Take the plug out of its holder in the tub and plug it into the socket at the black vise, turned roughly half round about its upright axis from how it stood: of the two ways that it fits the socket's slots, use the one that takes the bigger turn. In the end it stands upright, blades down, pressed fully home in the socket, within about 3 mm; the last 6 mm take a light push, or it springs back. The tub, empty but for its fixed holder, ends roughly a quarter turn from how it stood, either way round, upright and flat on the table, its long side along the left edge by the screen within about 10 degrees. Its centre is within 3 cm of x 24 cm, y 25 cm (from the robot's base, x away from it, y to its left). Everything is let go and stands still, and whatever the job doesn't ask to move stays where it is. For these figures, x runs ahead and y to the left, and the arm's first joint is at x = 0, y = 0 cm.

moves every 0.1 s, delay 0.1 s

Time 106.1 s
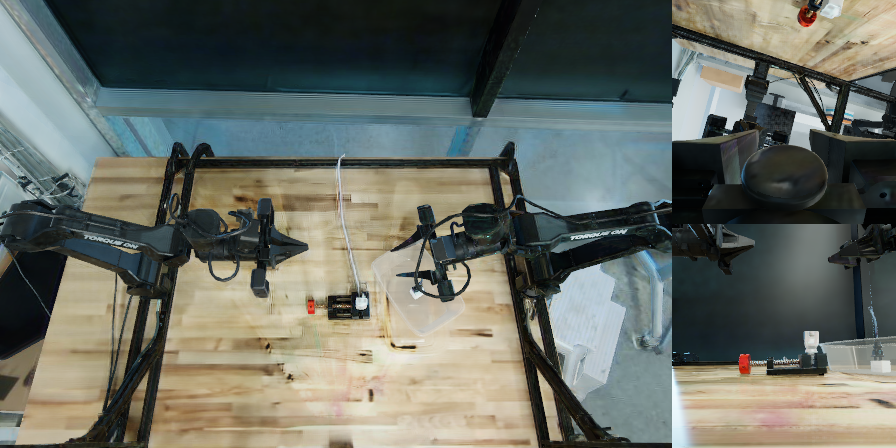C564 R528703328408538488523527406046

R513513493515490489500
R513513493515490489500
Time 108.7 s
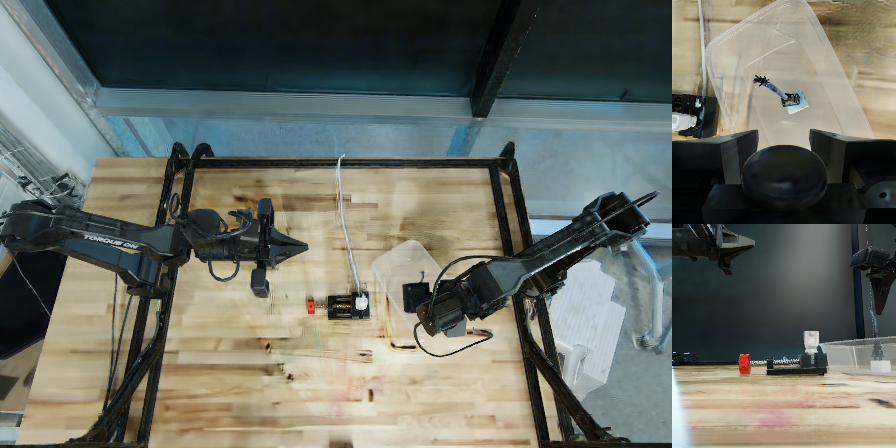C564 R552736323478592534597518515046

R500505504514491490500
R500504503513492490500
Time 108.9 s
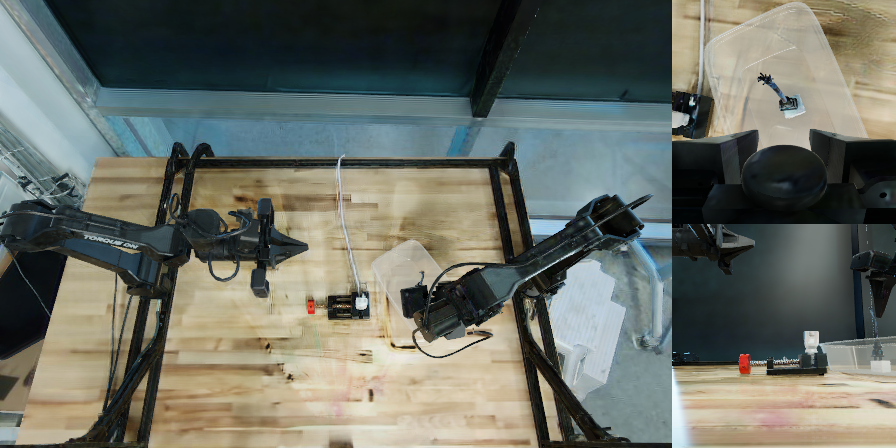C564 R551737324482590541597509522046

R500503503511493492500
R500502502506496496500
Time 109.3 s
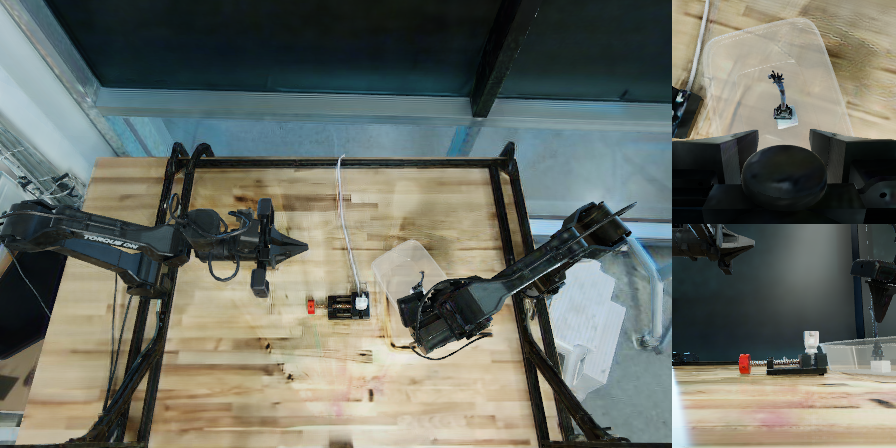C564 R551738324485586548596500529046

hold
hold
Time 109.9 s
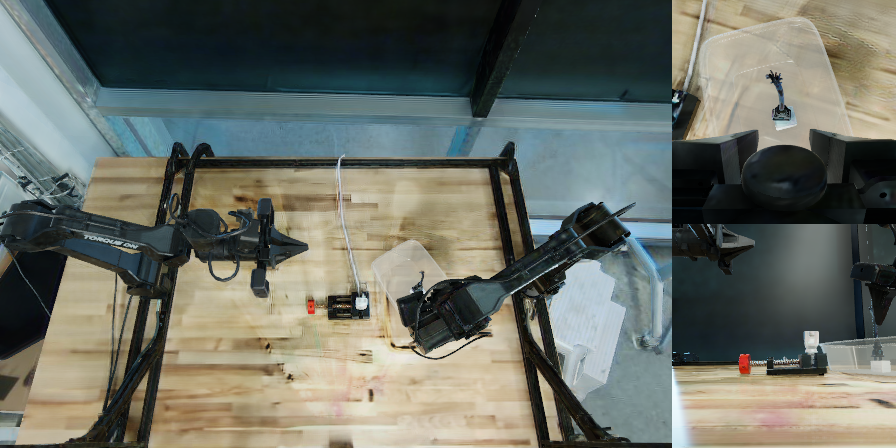C564 R551741325486586549596500529046

R495524511
R497520511500500499492
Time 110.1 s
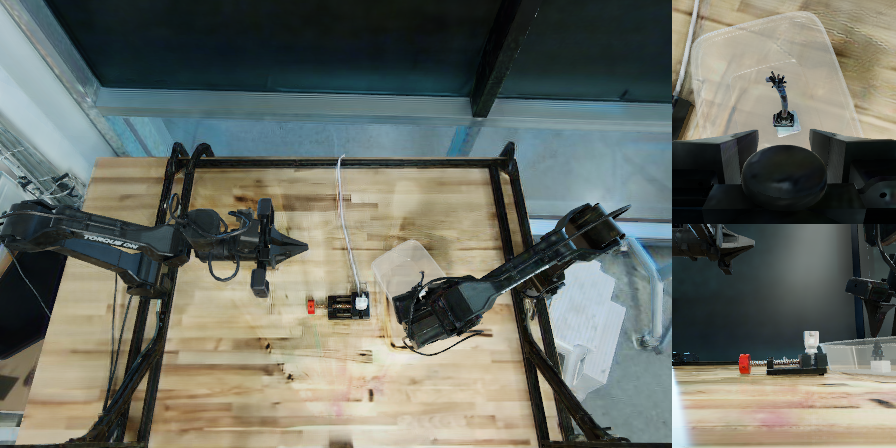C564 R550746328486586549596500528046

R498517510500500499492
R498511506500500500491
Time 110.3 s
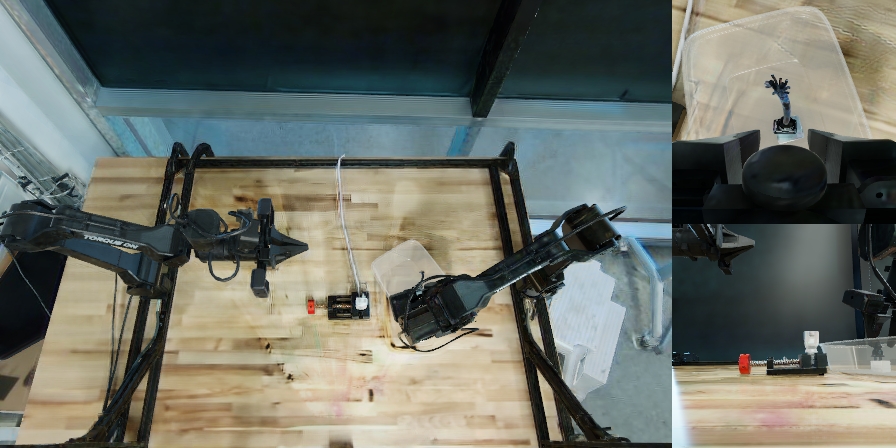C564 R549750330487586549596499528039

R499508504500500500495
R499504502
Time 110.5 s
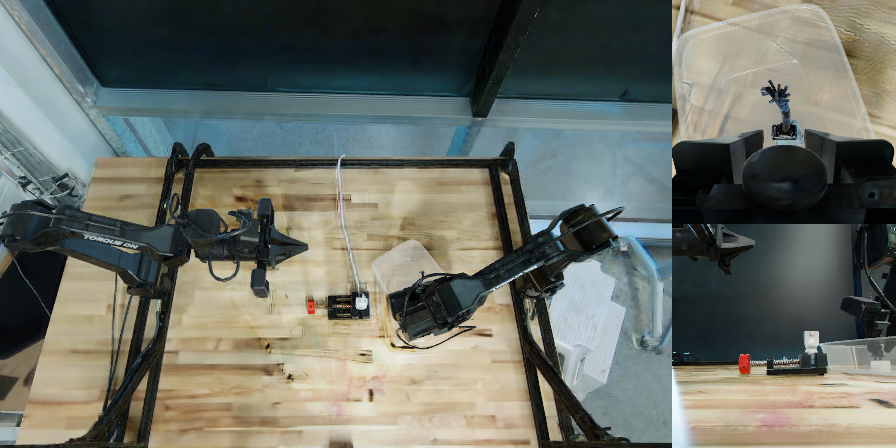C564 R549752331486586548596499528036

R501502501
R501500500500500500465
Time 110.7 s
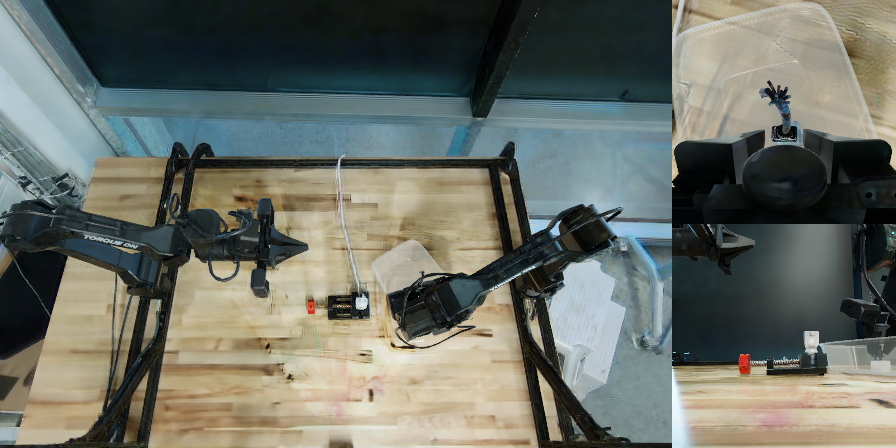C564 R549752331487586548596499528035

R500500500500500500465
R500500500501500500479
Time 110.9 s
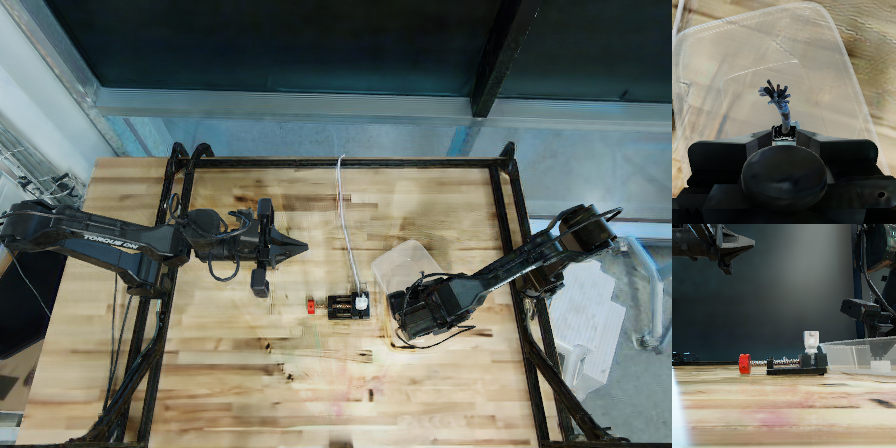C564 R549752331487586548596499528020

R500500500500500500481
R500500500500500500481
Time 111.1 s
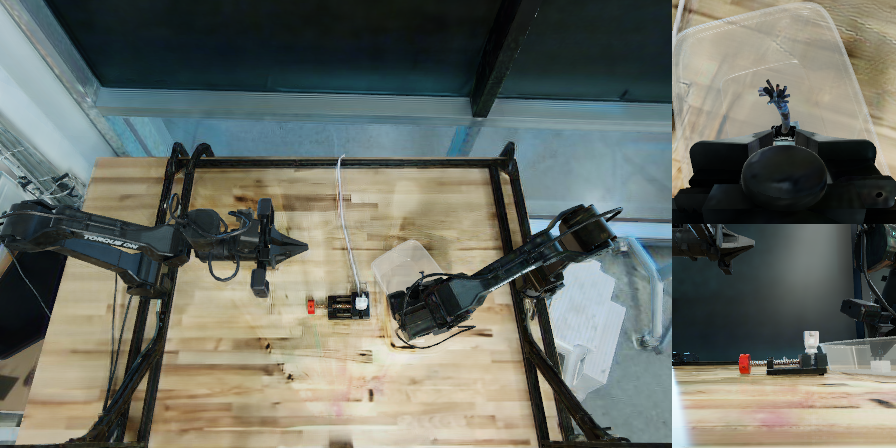C564 R549752331486586549596499528020

R500499500500500500481
R500496500
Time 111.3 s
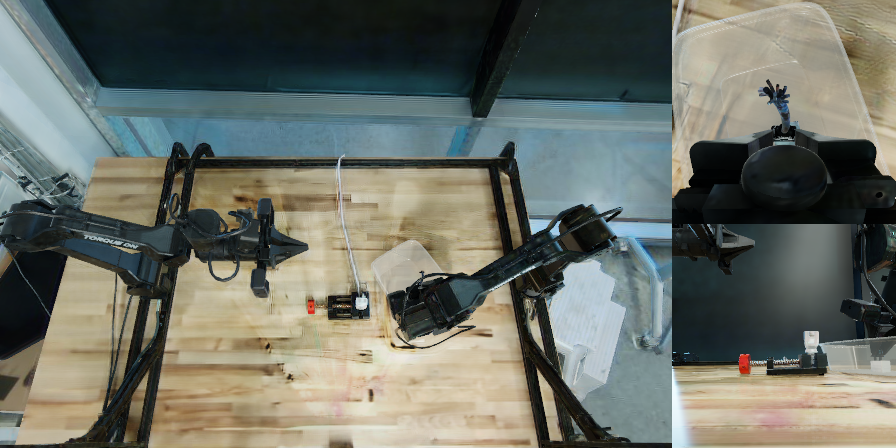C564 R549752331487586549596499528020

R500493500
R499486500
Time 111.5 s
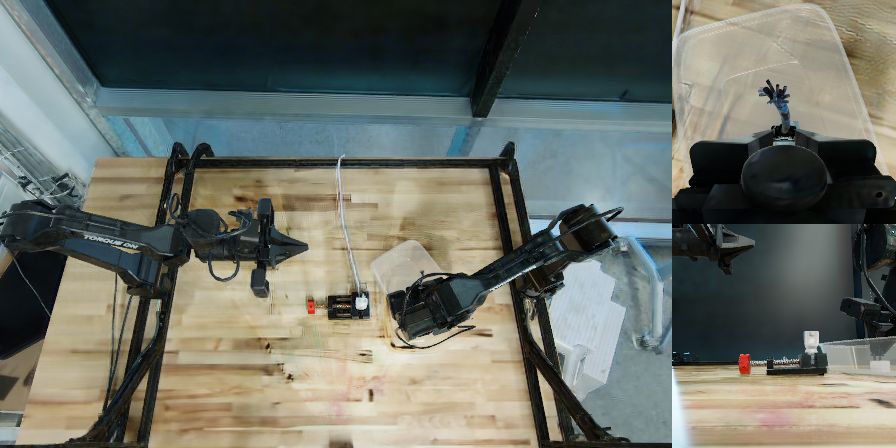C564 R549752331486586548596500528020

R500481500
R500475500
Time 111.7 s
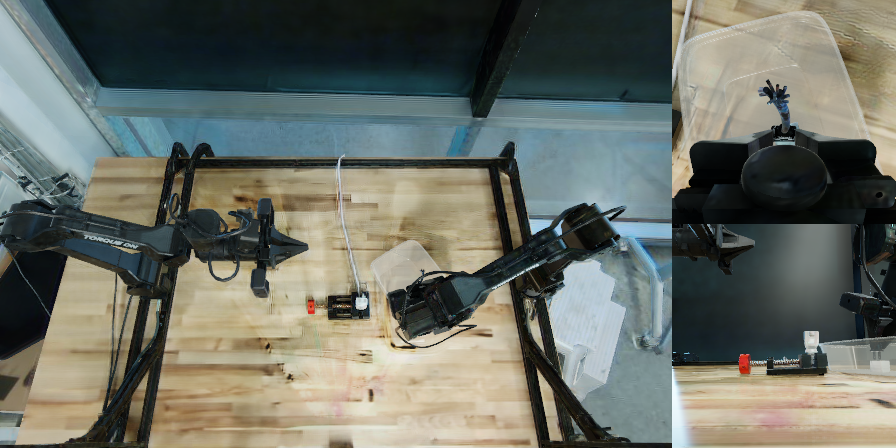C564 R549749331486586548596500528020

R500471500
R500473500
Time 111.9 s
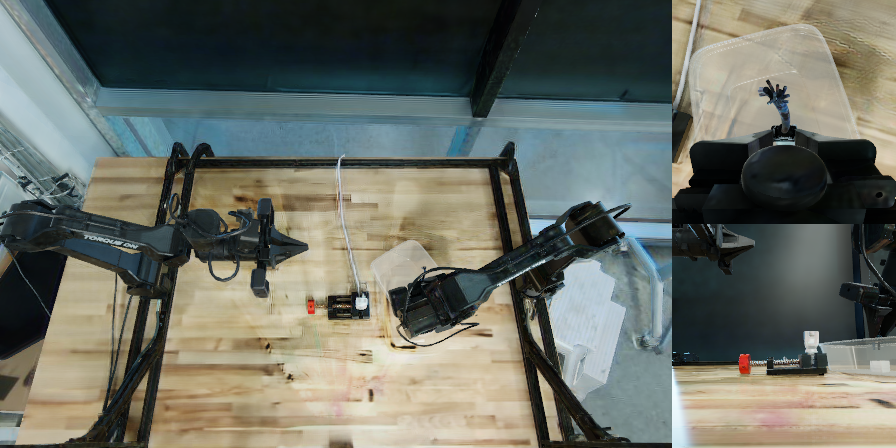C564 R549743331486586549596500528020

R500476501
R500487501
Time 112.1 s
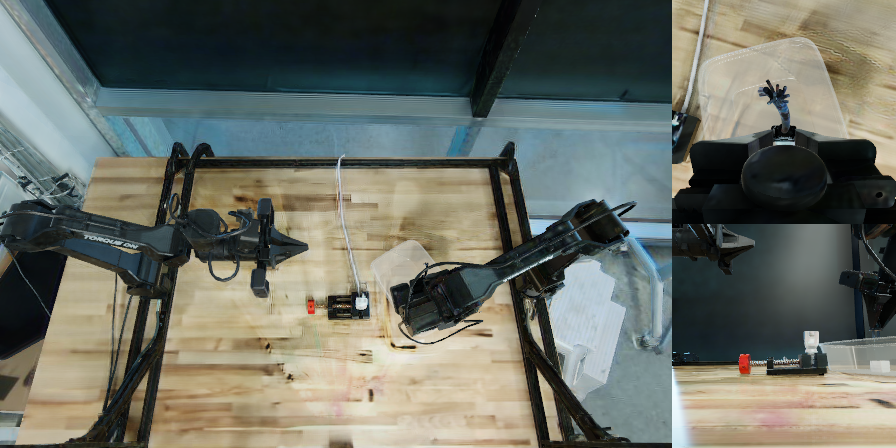C564 R549738331487586549596499528020

R500496500
hold
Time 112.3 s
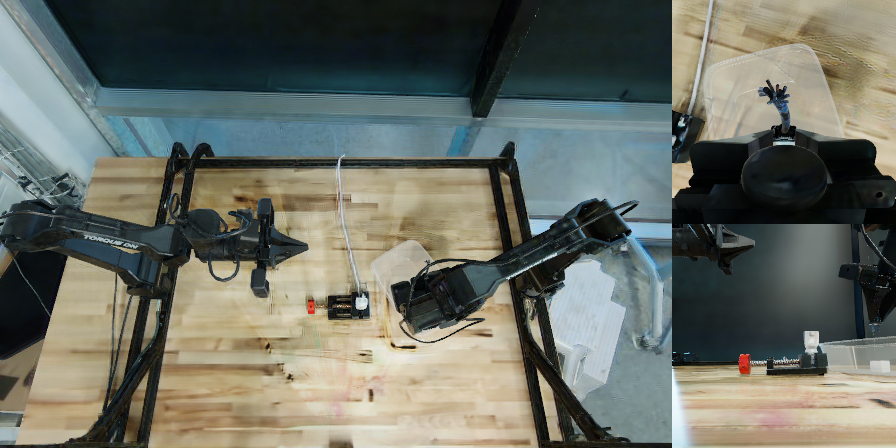C564 R549736331487586549596499528020

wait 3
R500500500498514508490
R500499500495528516490
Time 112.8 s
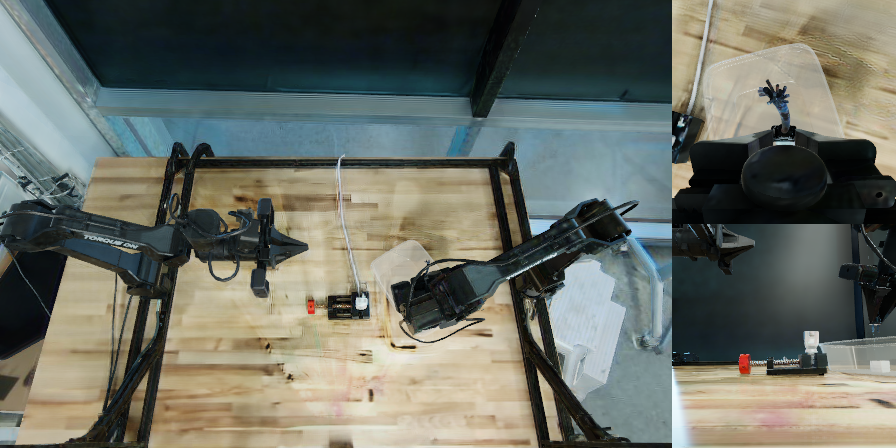C564 R549736331487586549597500526020

R500500500493541523490
R500500500492547527490
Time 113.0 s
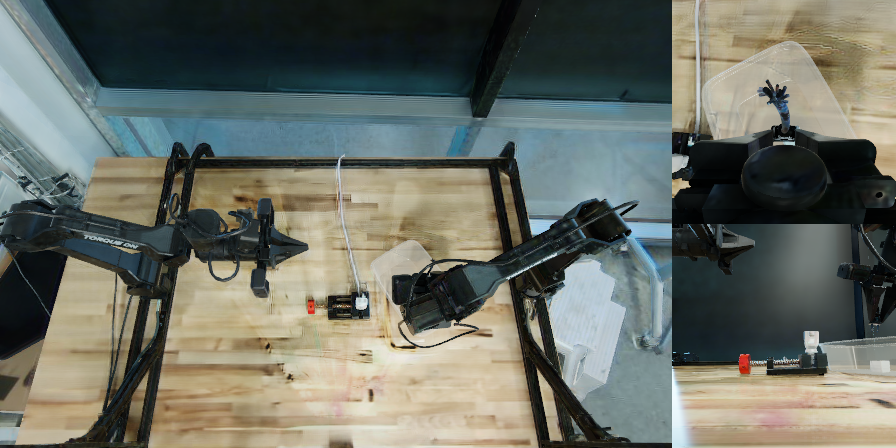C564 R549736331486586549599514503020

R499500500491550529490
R500500500491550529490
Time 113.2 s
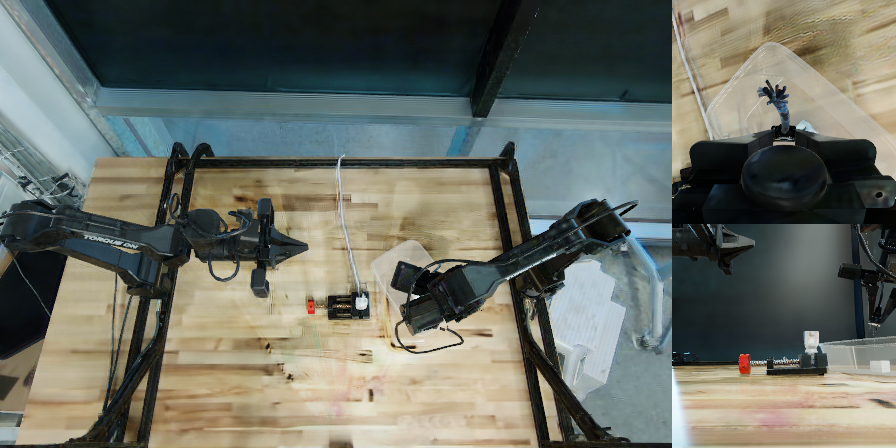C564 R549736331487586549589532469020

R500499501491550528490
R500500500491551528490
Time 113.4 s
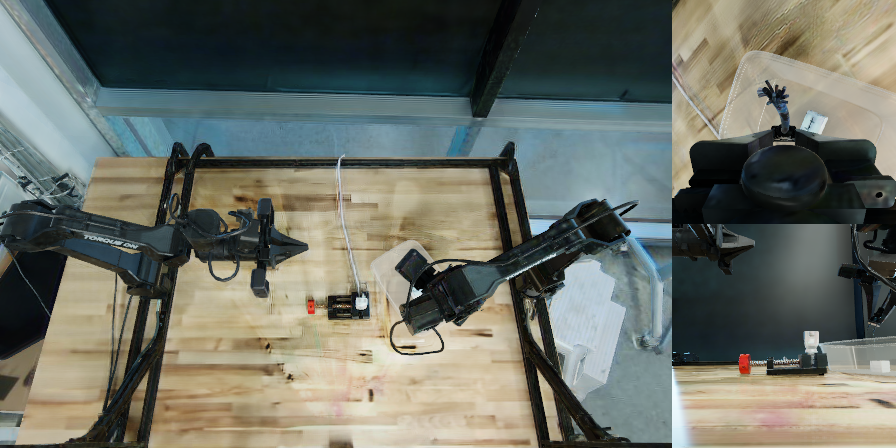C564 R549736331486586549566545439020

R500500500491550529490
R500500500491550529490
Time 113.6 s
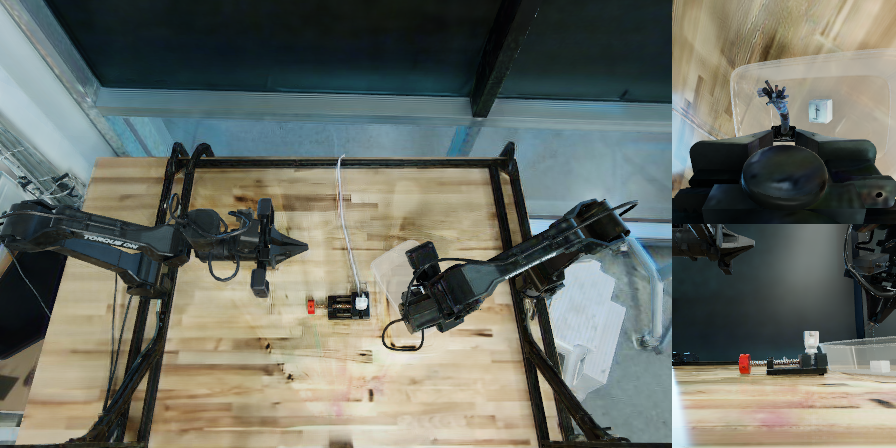C564 R549736331487586549530550419020

R501500500491550528490
R500499500491550529490
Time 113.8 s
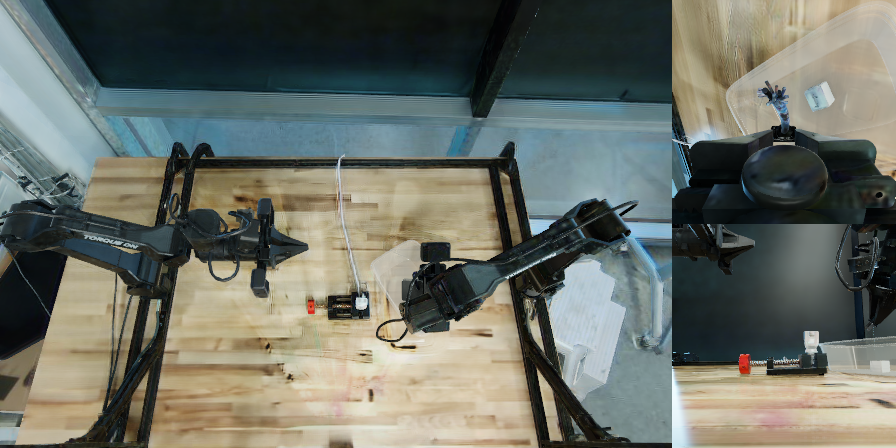C564 R549736331486586549490548413020

R500500500491551529490
R500500500491550529490
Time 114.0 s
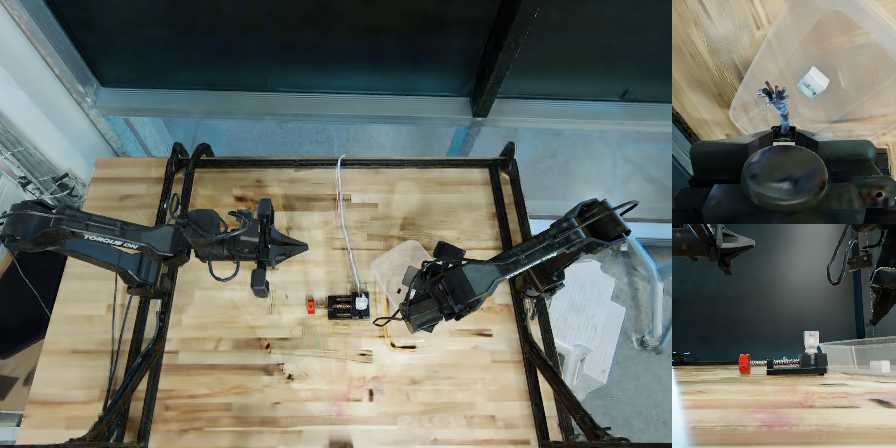C564 R549736331486586549452537421020

R490497497488533519490
R480493494485515510490
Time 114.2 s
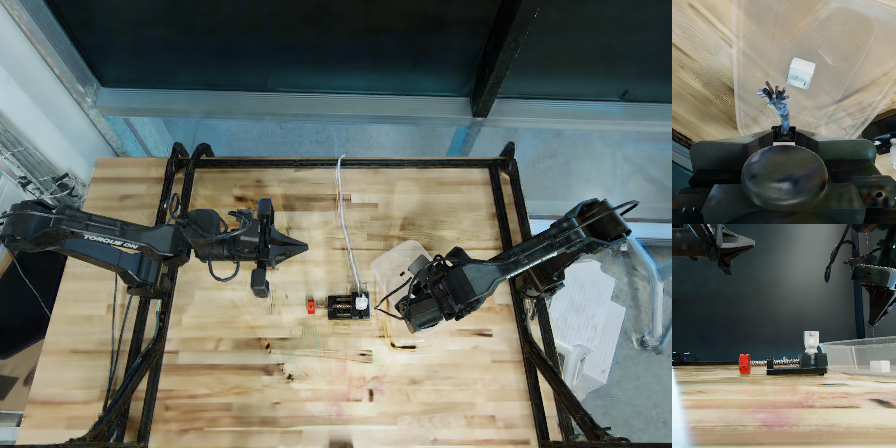C564 R548736331486587548423521440020

R473491492483506506490
R473492491482507505490
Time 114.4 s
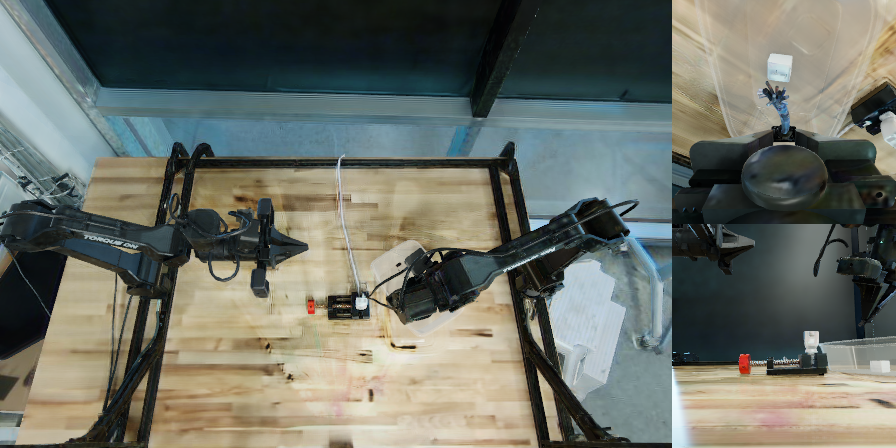C564 R543734330484591539418510444020

R474493491483508505490
R474494492483508504490
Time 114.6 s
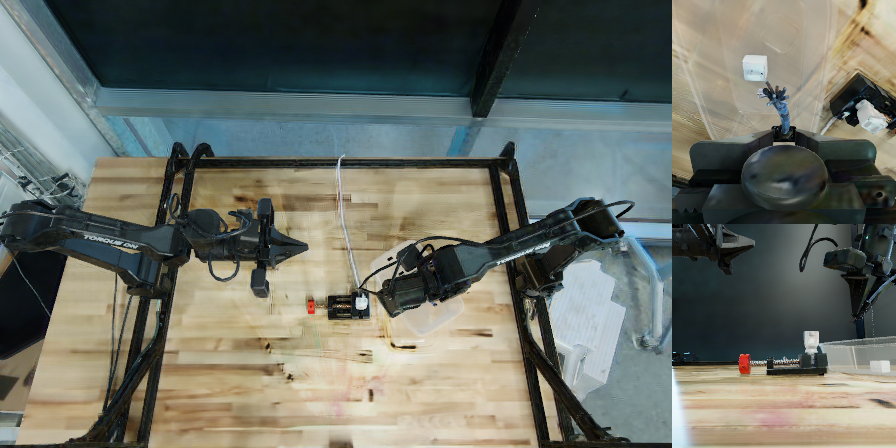C564 R538733328483594529415500448020

R476496492482508502490
R477496492482508502490
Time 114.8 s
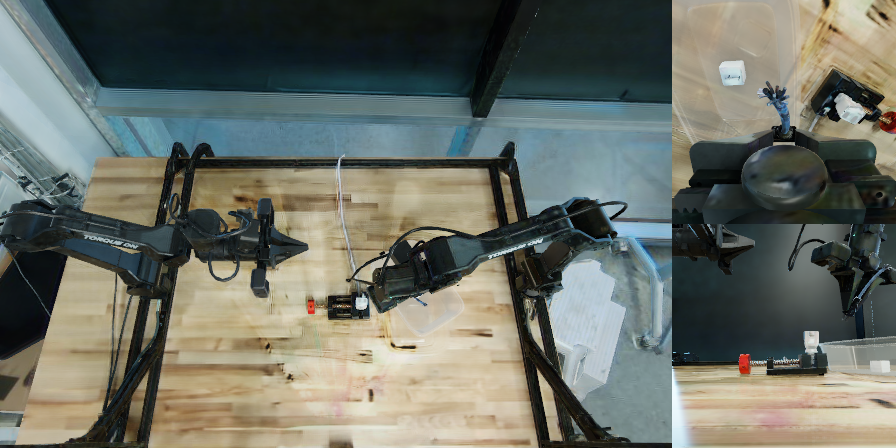C564 R533732326482597518412492453020

R479496493483509500490
R480497493483509499490
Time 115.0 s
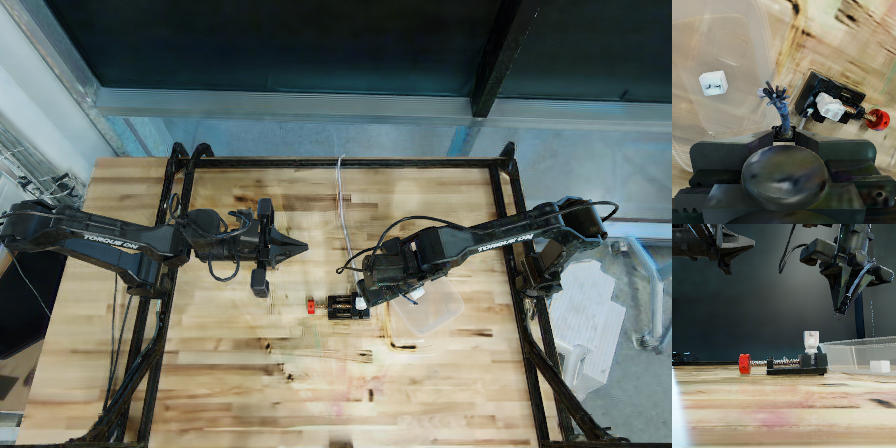C564 R528731325482598507409486460020

R481498493483508498490
R482499494482508496490
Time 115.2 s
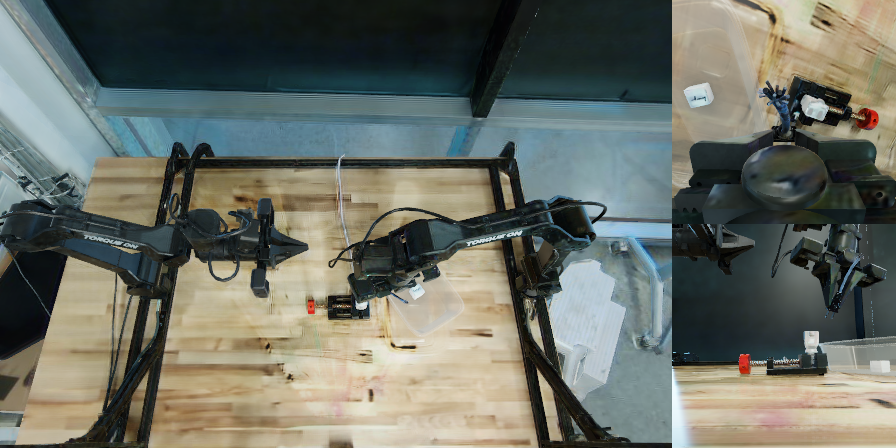C564 R524731323483599497407483468020

R485500494483508495490
R486500495483509494490
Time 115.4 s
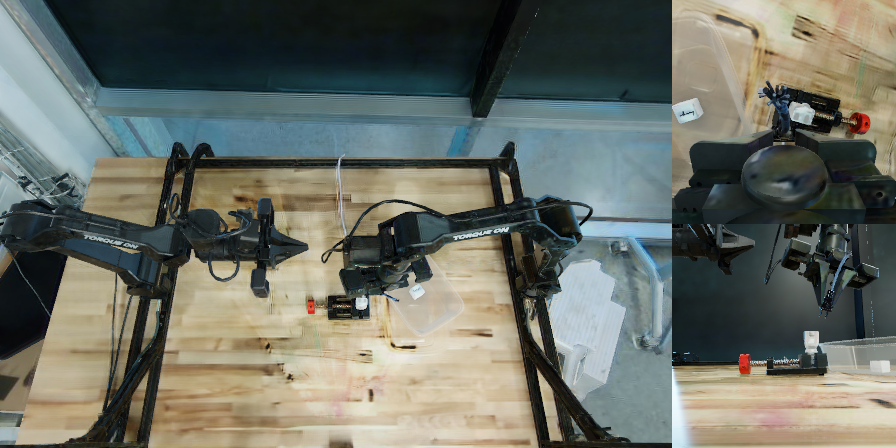C564 R521731322486598486405482475020

R492501496490505496490
R493501496490504495490
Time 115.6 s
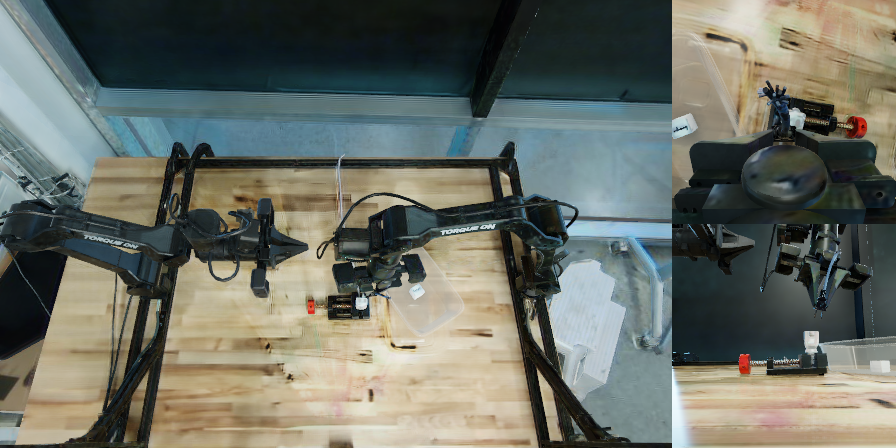C564 R518731321488597477403484483020

R493502496489505494490
R494501497490505495490
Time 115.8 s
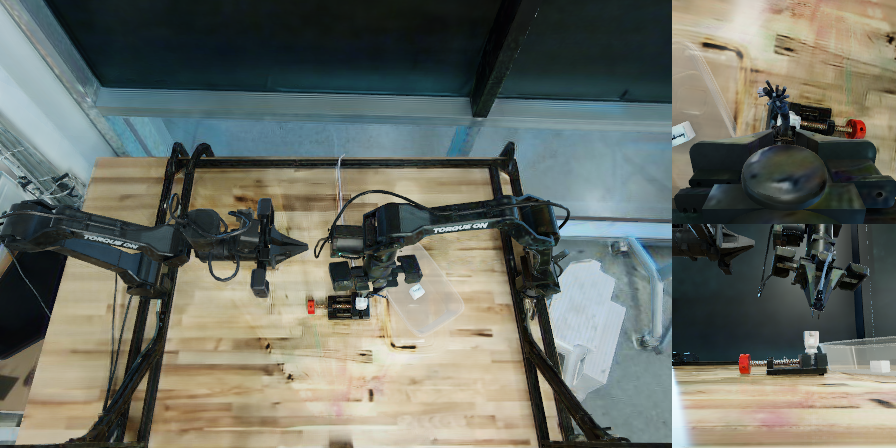C564 R517731321491595471402486486019

R496503498491505495490
R495503498490504494490
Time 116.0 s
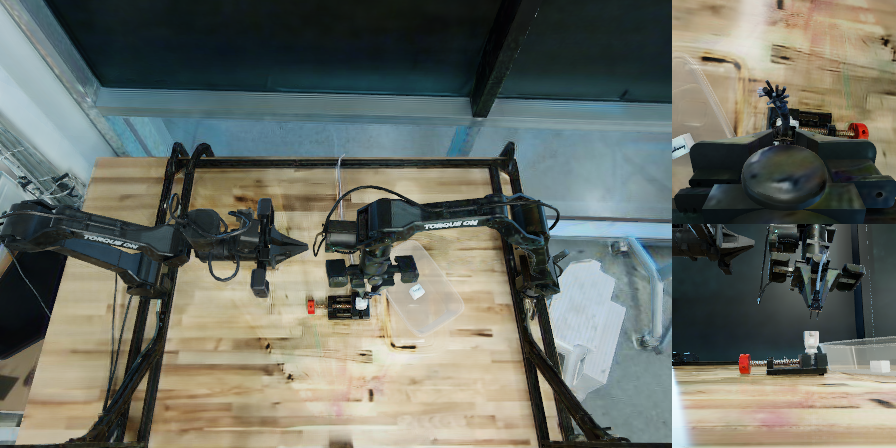C564 R516731320493594465401489491019

R496503499490504493490
R497503498491504494490
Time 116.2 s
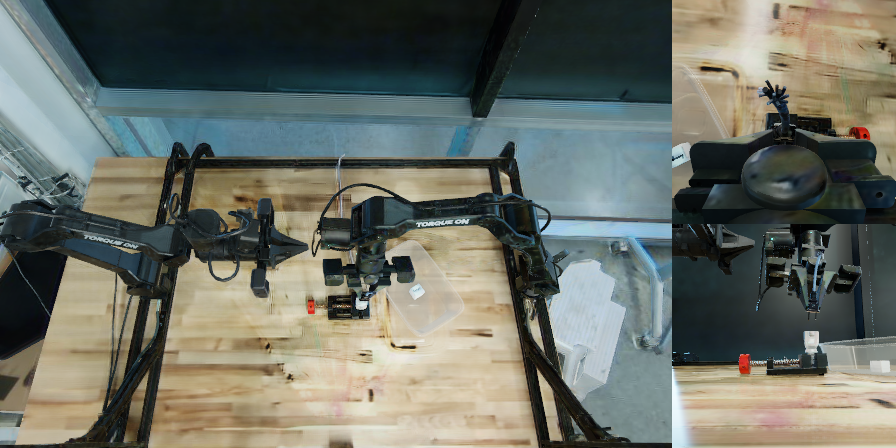C564 R515732320496591459400493494019

R498504498490505493490
R499504499494503496490
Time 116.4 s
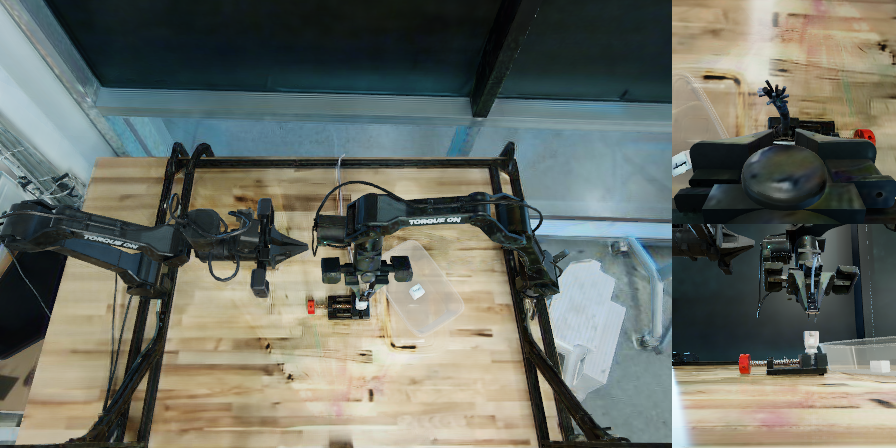C564 R514733319498588453400497498019

R499503500
R500502499
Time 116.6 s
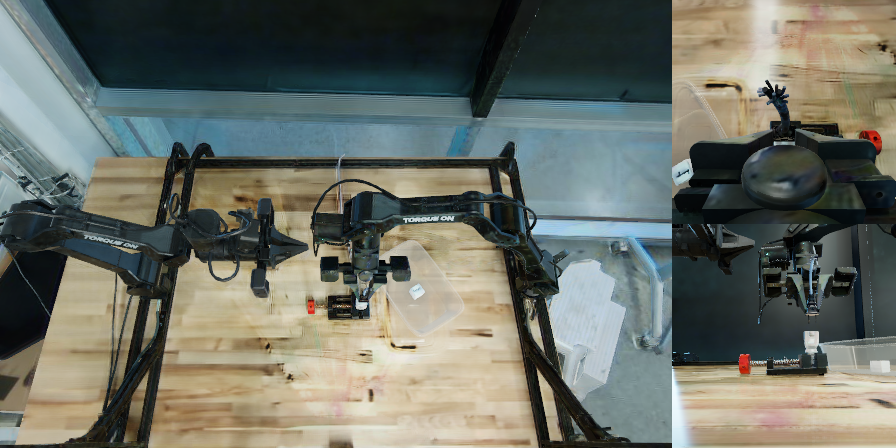C564 R514734319500587450400500500019

hold
hold
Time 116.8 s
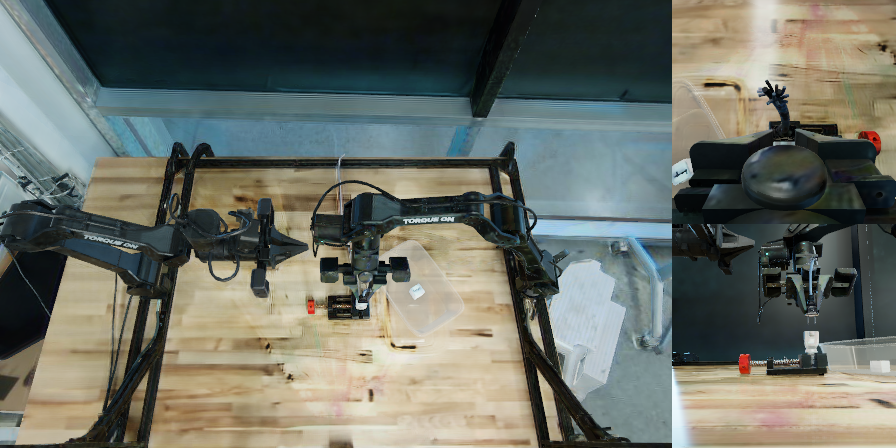C564 R514734319500587450400500500019

hold
R499502501
R498503503500500501490
R498505502
R499506501
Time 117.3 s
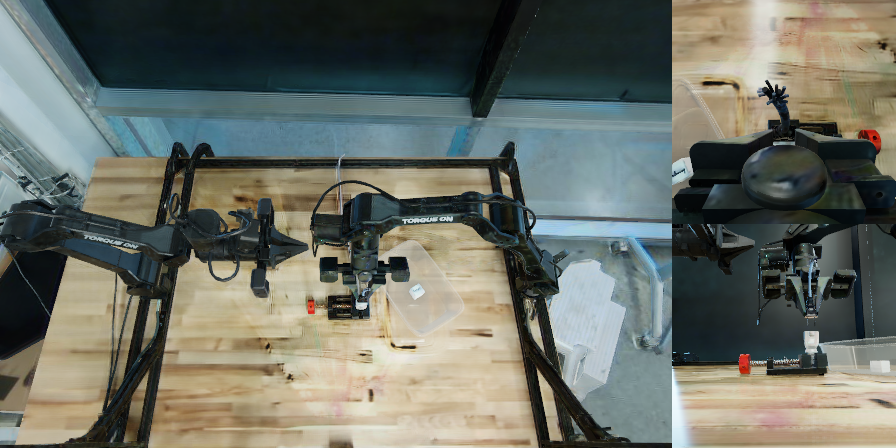C564 R514735320500587450400499500019

R500506500
R500505499
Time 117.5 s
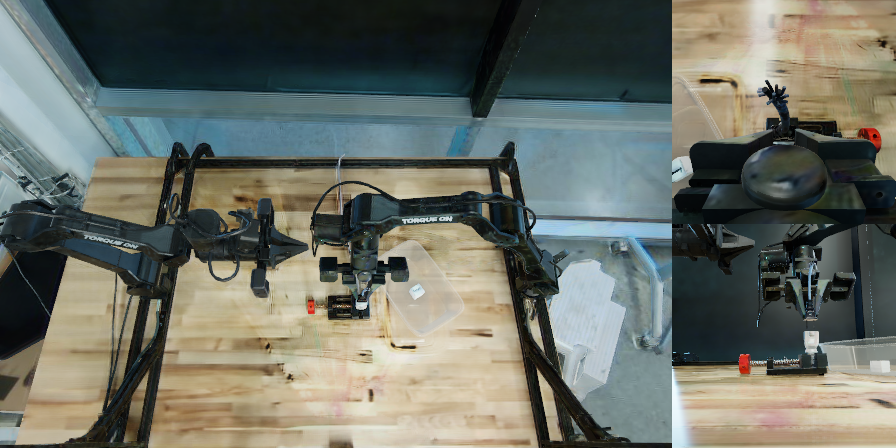C564 R514736320499587450400499500019

R500504499
R499504500
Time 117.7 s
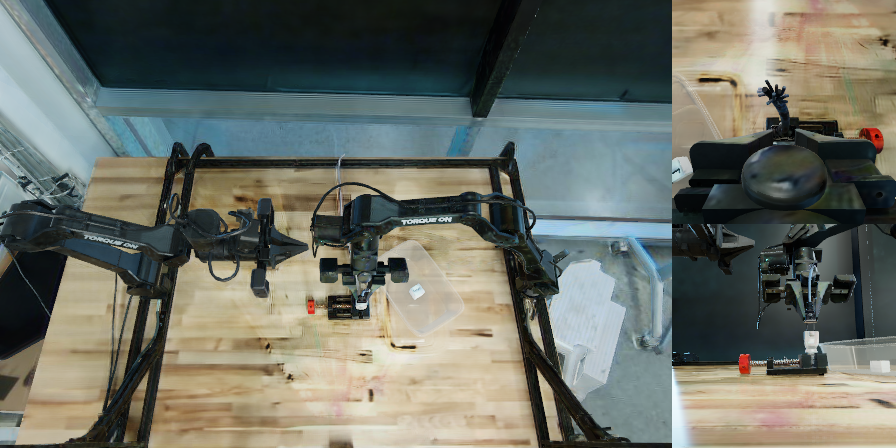C564 R514737320499587450400499500019

R500504500
R500502500
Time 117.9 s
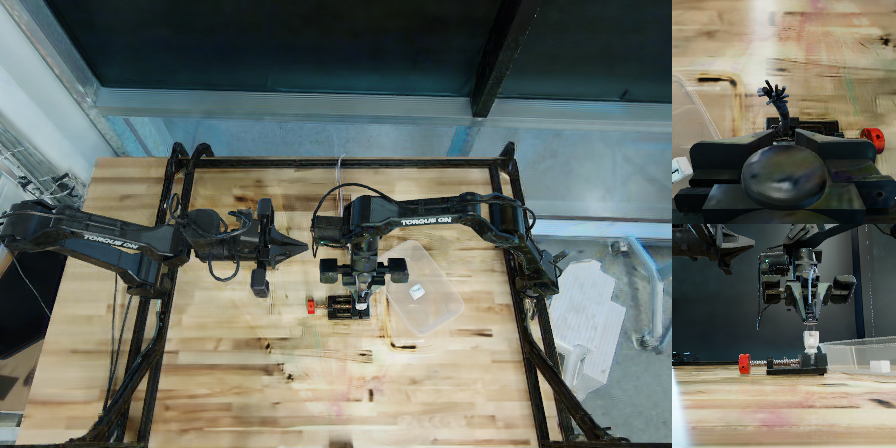C564 R514738320499587450400499500019

hold
hold
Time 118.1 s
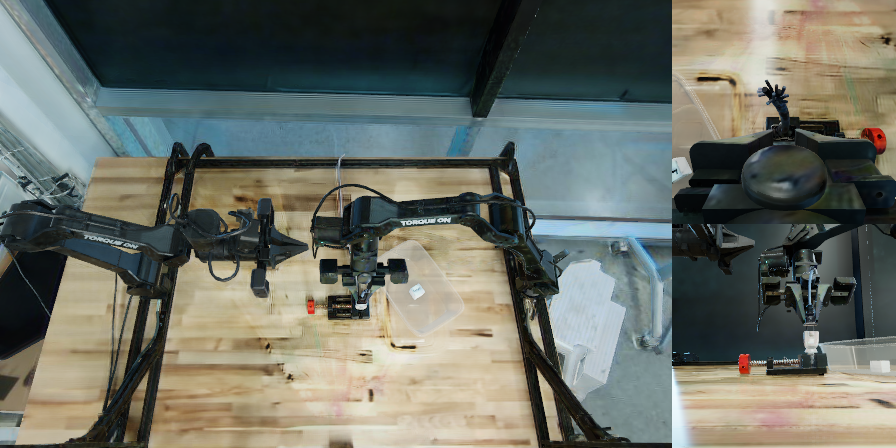C564 R514738320499587450400499500019

hold
R500503500
R500505500
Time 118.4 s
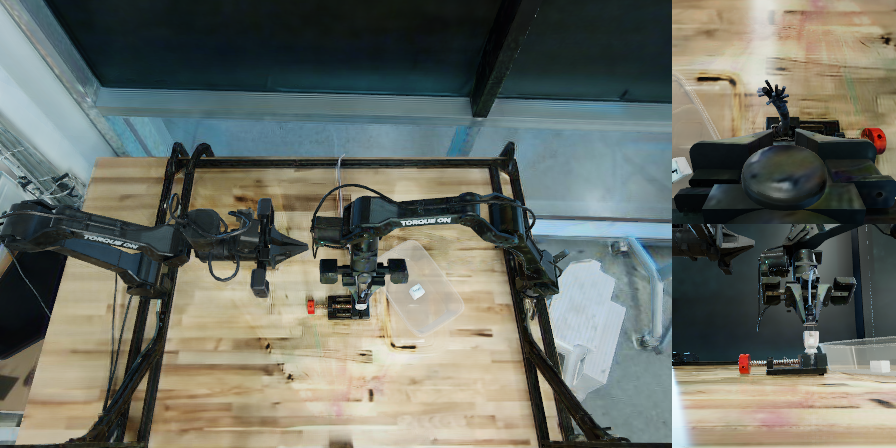C564 R514738320499587450400499500019

R500506500
R500506500
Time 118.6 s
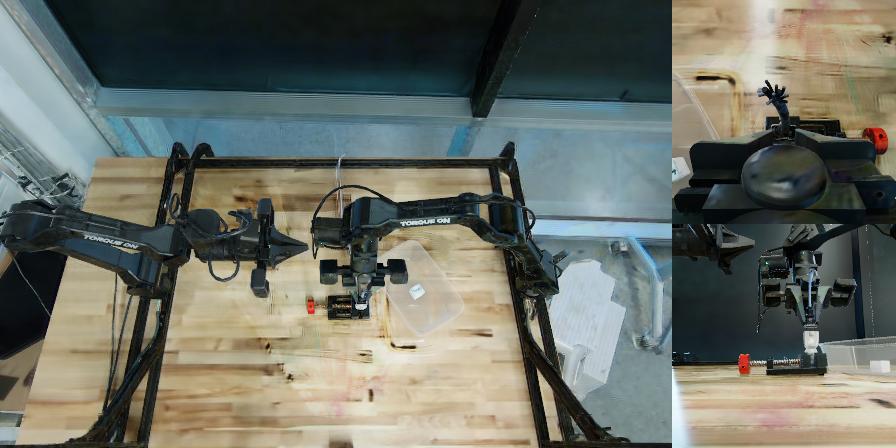C564 R514739320499587450400499500019

R500505500
R500505500
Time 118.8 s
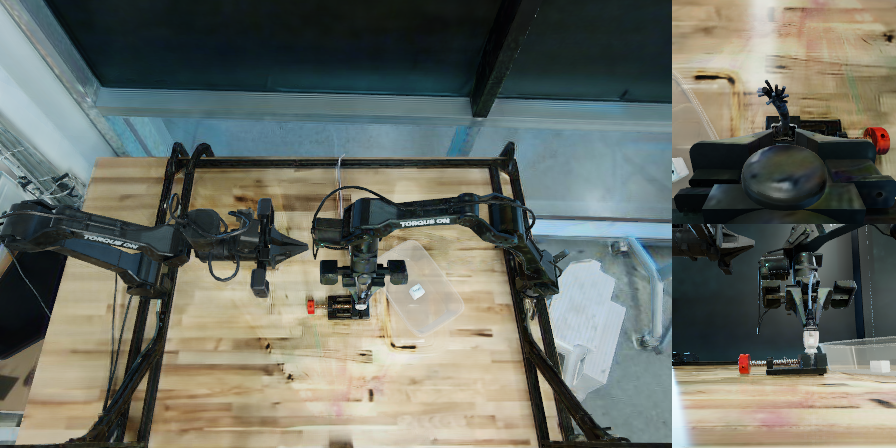C564 R514740320499587450400499500019

R499505500
R499503500
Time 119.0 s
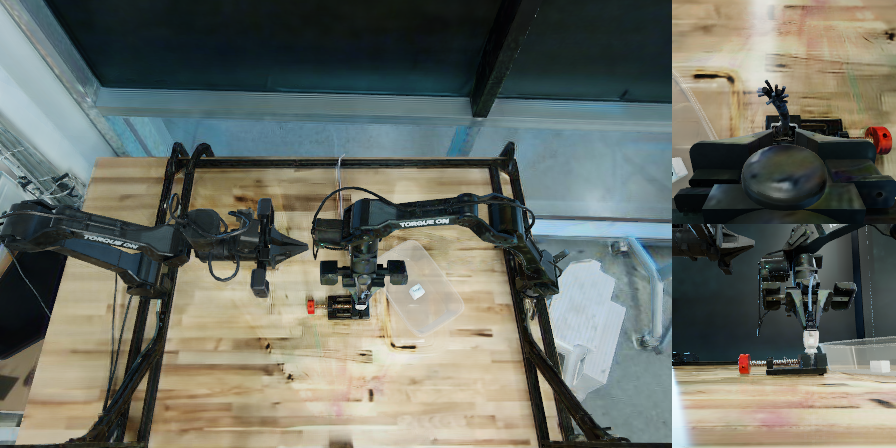C564 R514741320499587450400499500019

R500502500
R500502500
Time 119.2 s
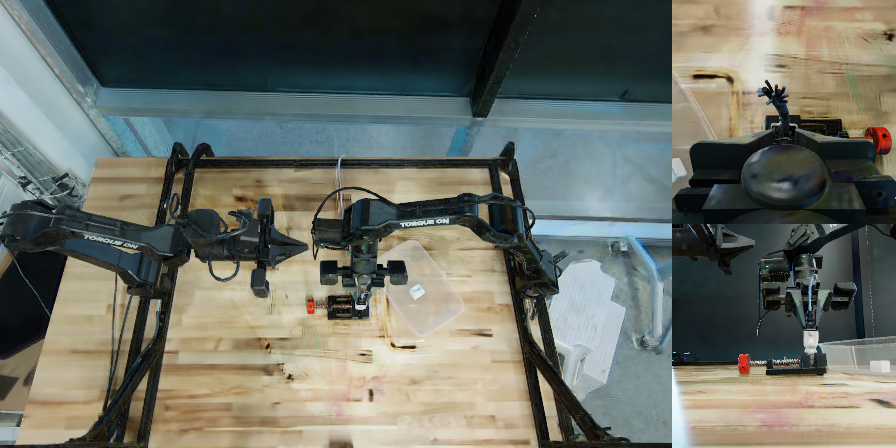C564 R514741320499587450400499500019

R500501500
R500498500
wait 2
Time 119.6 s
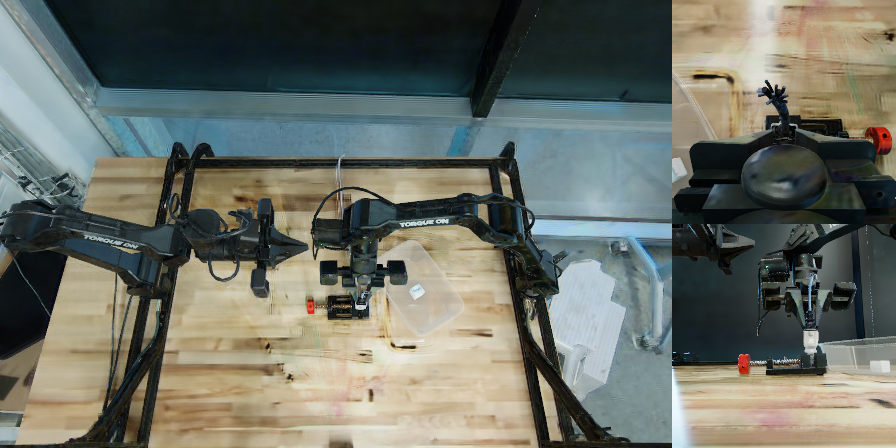C564 R514741320499587450400499500019

hold
hold
